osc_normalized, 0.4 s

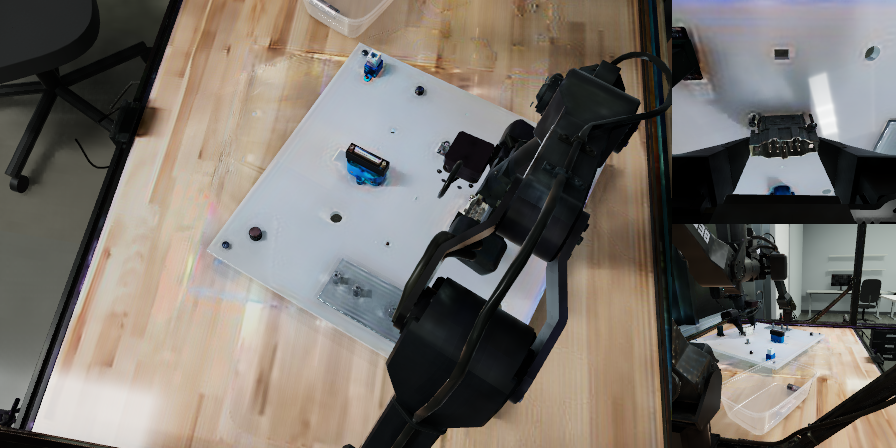R 364 -109 64, 5 26 -96, -93 36 5, 65. Camera 50 10 708, 39 6 -92, 17 -99 1

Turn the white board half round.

[0.012, 0.000, -0.046, 0.007, -0.009, 0.025, 0.42]
